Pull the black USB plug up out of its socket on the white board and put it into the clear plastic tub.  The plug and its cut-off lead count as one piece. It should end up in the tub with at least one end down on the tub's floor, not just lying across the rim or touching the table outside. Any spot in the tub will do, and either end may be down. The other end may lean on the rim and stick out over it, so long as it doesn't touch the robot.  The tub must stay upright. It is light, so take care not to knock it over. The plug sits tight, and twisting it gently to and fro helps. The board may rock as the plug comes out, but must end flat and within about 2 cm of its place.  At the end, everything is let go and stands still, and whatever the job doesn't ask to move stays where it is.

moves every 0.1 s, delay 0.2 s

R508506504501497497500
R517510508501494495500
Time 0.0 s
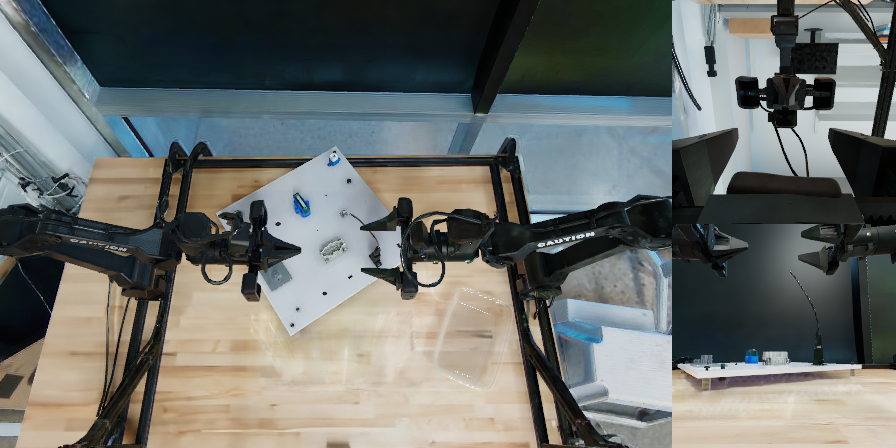C565 R512693326400506501499502400080

R527521515502489491500
R532529519503486489500
R532539522504482486500
R529545523504481485500
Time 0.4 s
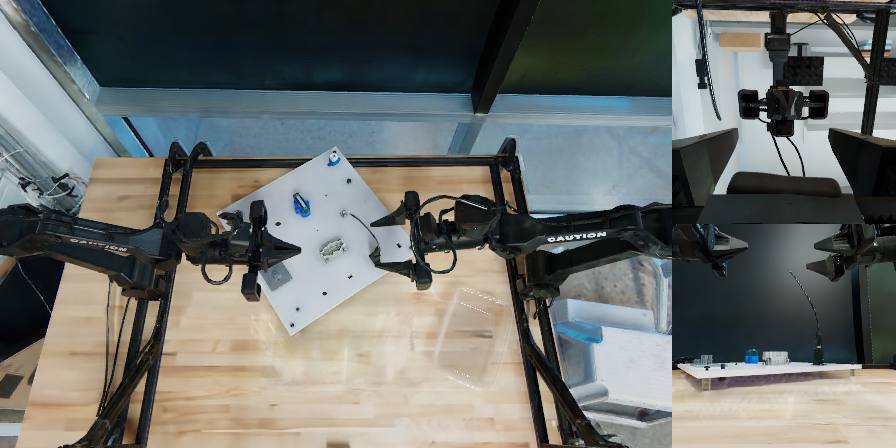C565 R520698331401515491509503400080

R522550524504481485500
R515552523504481486500
R507548521503484488500
R503544518503486489500
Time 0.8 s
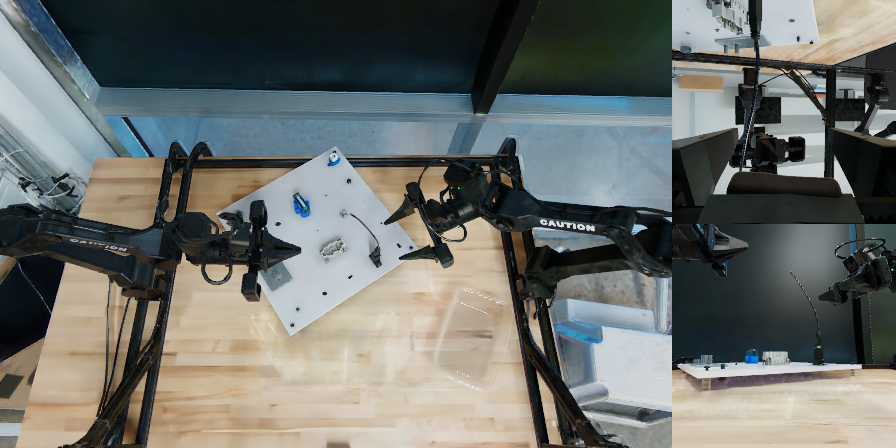C565 R531716340412535468535502406080

R499535514502490492500
R498528511502492494500
R497519507501495496500
R498513505501496497500
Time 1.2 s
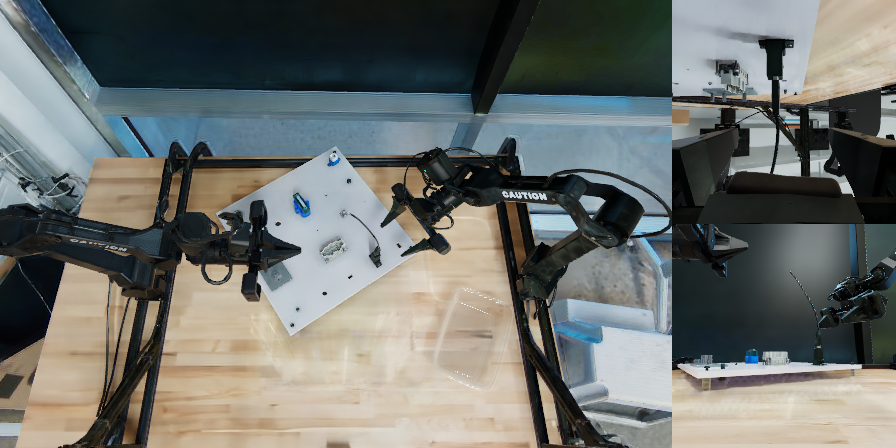C565 R532733347425547454551499414080

R499506503
R500502501
hold
hold
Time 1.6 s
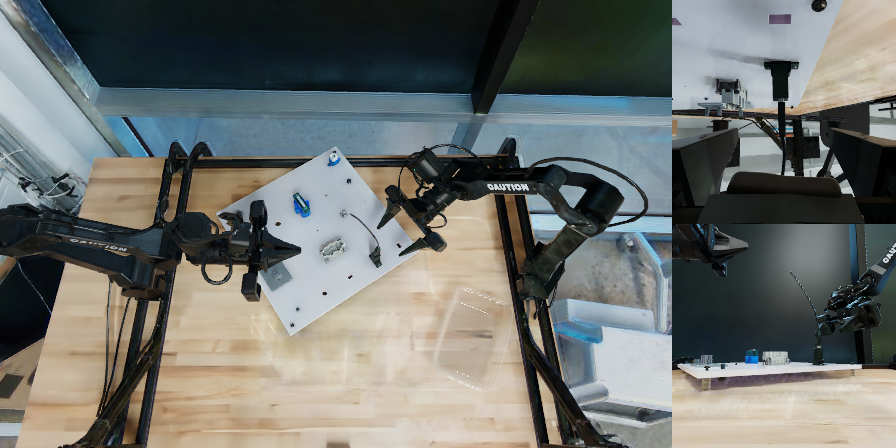C565 R531737348429550451556499417080

R493505497500500500460
R488510493500500500460
R487510492500501500462
R490508494500501499481
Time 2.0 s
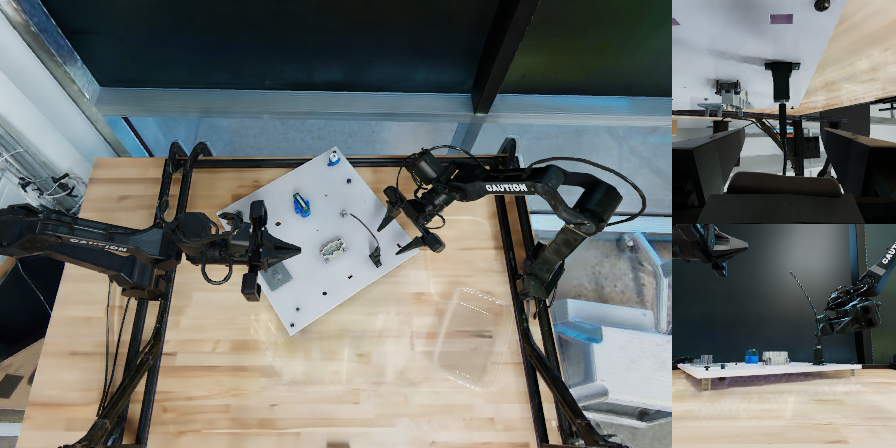C565 R530738348429550451556499417058

R492506496500500500492
R494505496
R495504497
R496504498
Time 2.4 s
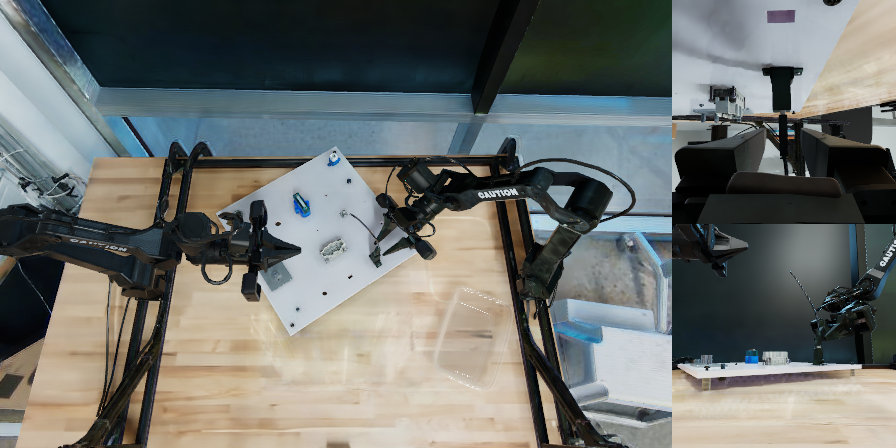C565 R526741345428550452555499417030

R496504498
R496504498
R496504497
R497502498
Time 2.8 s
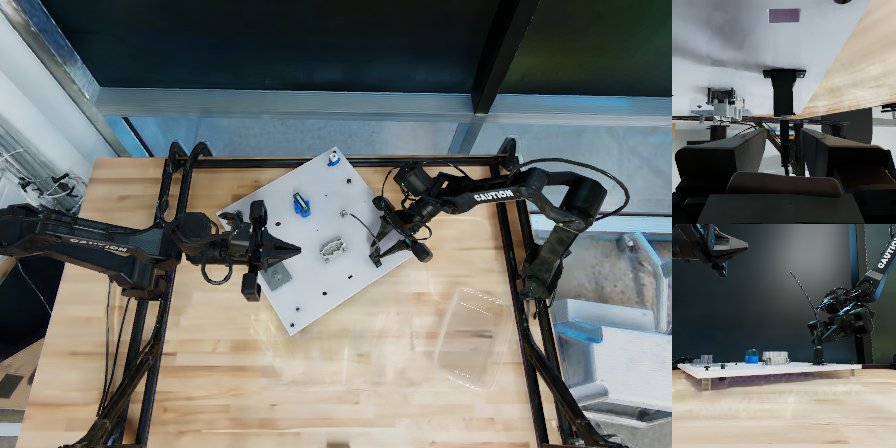C565 R524743344428550451556499417030

R499501499
hold
hold
hold
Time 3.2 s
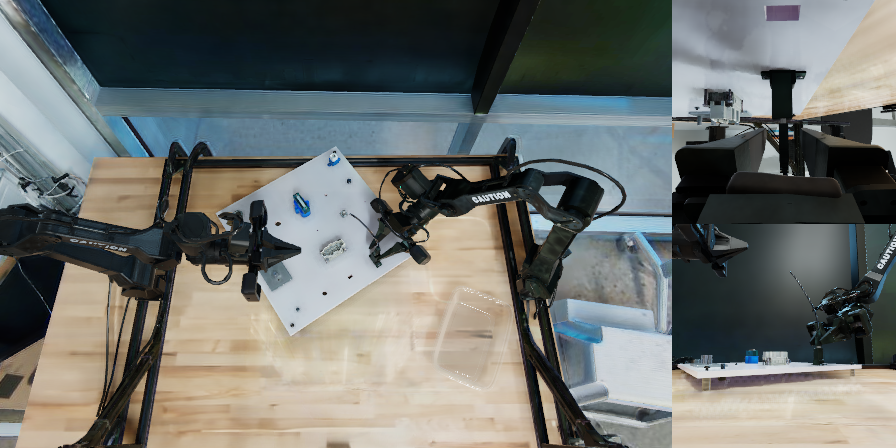C565 R523744343428550451556499417030

R500501500500500499470
R500501500500500499470
R500500501500501500482
R500500501500500501493
R500500500500500500493
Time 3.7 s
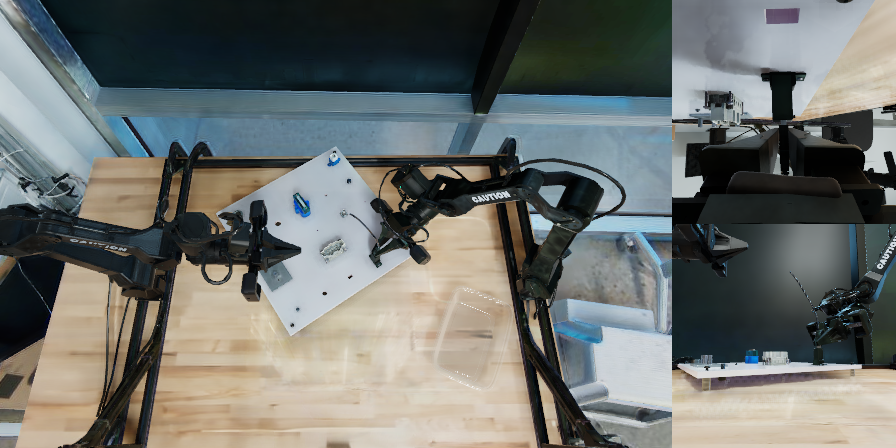C565 R523744343429551452555498417008

R500499500500500500493
R499495499
R499493500499500501493
R499492500498497502493
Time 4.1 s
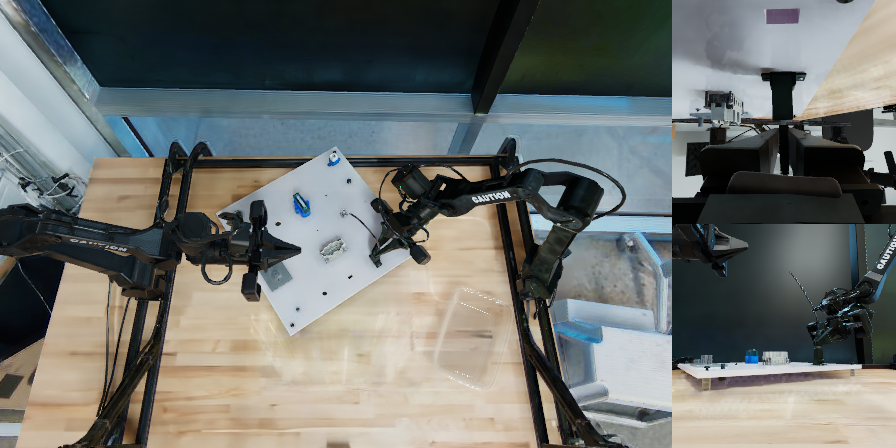C565 R523744343429551452555498417007

R499491499498494502493
R498491499500498502493
R498492500500504502493
R498493499500507502493
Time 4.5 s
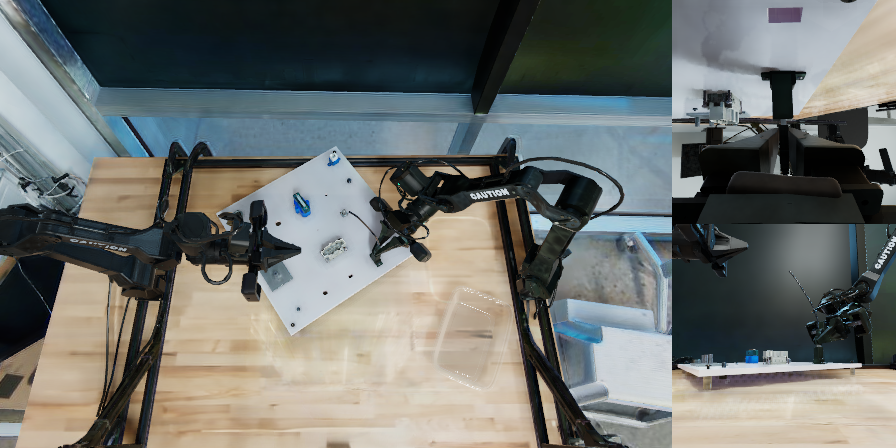C565 R523743344430550449557497418007

R498493500500507502493
R499494500500501502493
R499493500500495502493
R499493499500492502493
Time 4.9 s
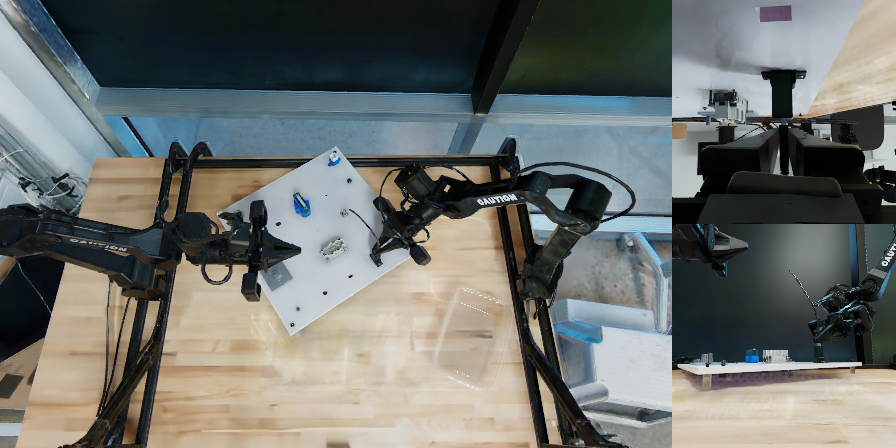C565 R523742344426550455551497414007

R498493499500491502493
R498493500500497501493
R498493500500504502493
R498494500499506502493
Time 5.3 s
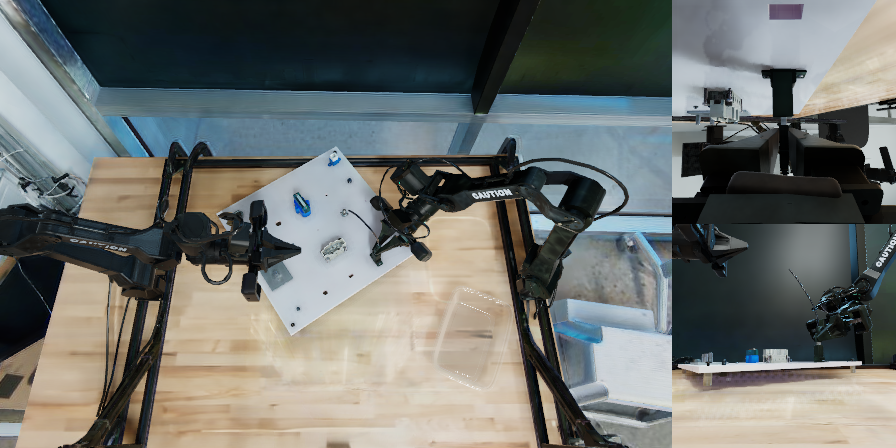C565 R523741344430550449557497418007

R498494500500504502493
R498493500500500502493
R499493500500497501493
R498493500500497501493
